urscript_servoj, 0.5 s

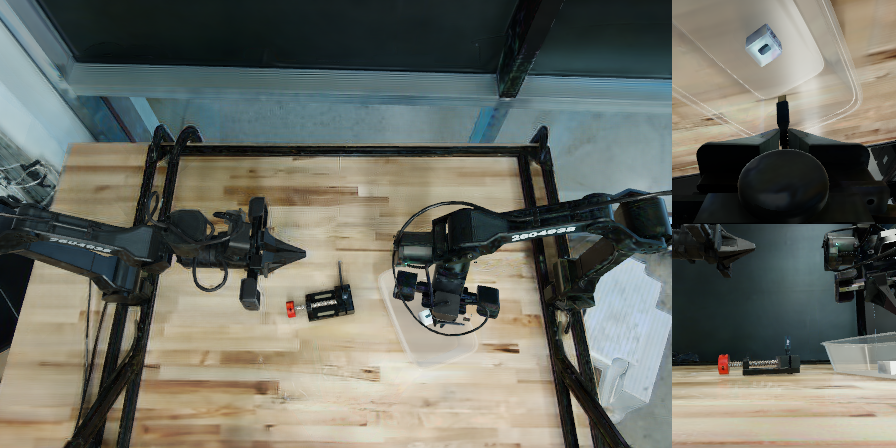R joints -2 92 64 -60 -30 -78, 281 78 108, 4 51 -86, -97 21 8, 8. Camera 467 297 1029, 1 -42 -91, -100 -2 -1
servoj([-0.0296, 1.6003, 1.1101, -1.0493, -0.5311, -1.3574])
rq_move(230)

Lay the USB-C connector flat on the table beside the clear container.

servoj([0.3469, 1.6099, 1.1988, -1.0558, -0.2294, -0.6999])
rq_move(255)
